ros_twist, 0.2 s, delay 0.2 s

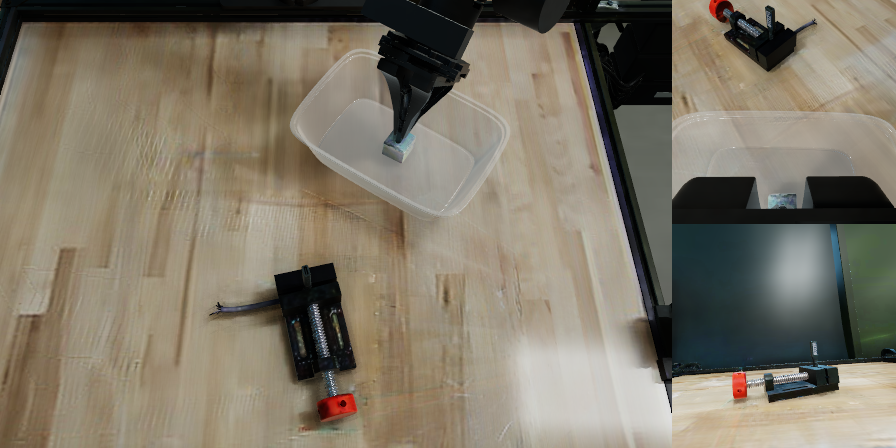R 233 122 42, 58 -39 -72, -55 -84 1, 5. Camera 628 43 584, -45 0 -89, 0 100 0

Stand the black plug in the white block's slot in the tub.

twist: {linear: {x: 0.002, y: 0.000, z: -0.001}, angular: {x: 0.00, y: -0.01, z: 0.00}}
gripper: {position: 0.044}
